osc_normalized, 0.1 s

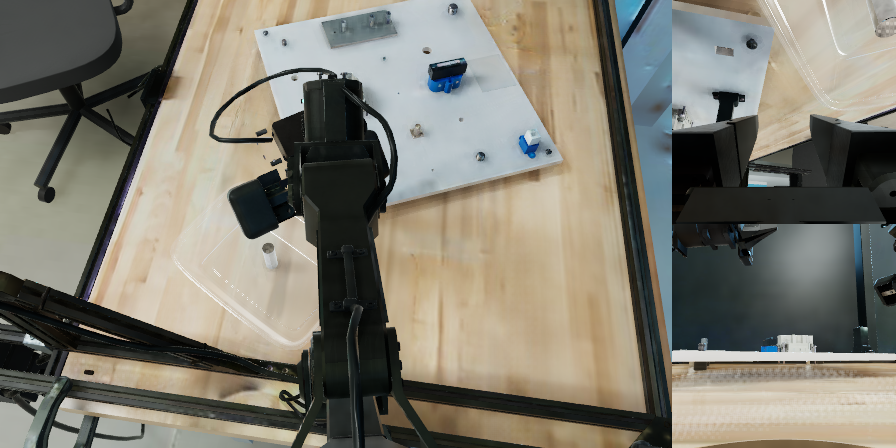R 248 97 101, 51 38 -77, -59 81 1, 40. Camera -122 -7 692, 47 7 -88, 14 -99 0

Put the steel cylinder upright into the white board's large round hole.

[-0.088, 0.022, 0.002, -0.015, 0.011, 0.001, 0.02]
